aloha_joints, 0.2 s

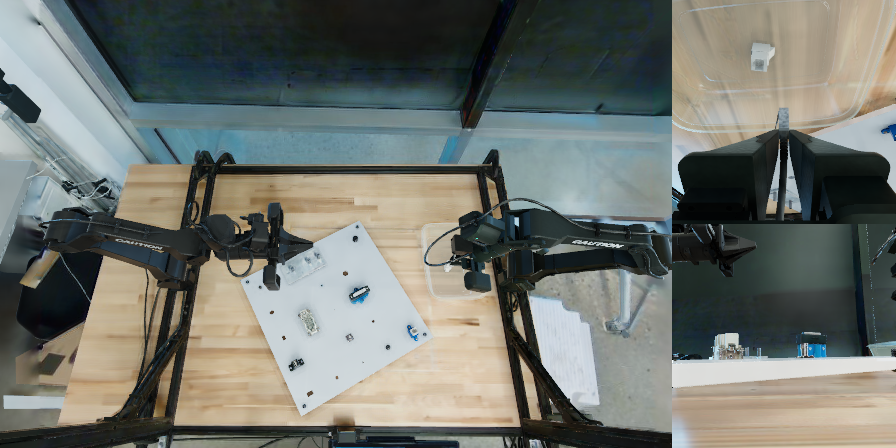R joints -10 44 38 -59 -3 -6, 180 -21 120, 42 -1 -91, 5 100 1, 8. Camera 478 300 1034, 1 -42 -91, -100 -1 0
[-0.168, 0.774, 0.659, -1.024, -0.058, -0.107, 0.10]

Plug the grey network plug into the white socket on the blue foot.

[0.023, 0.883, 0.754, -1.022, -0.039, -0.031, 0.00]
